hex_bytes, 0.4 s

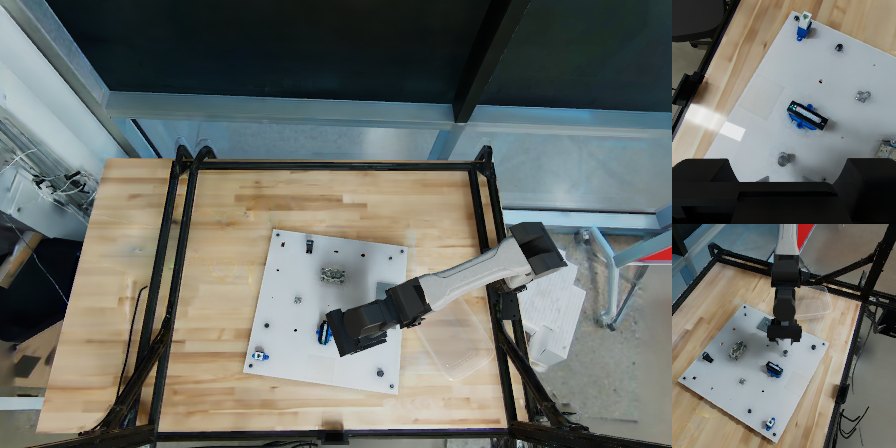R 90 967 127, -44 89 -16, -35 0 94, 40. Camera 1052, 2 92 39, 100 -3 0

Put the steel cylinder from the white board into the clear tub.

80C7ED8E98017F47FF709
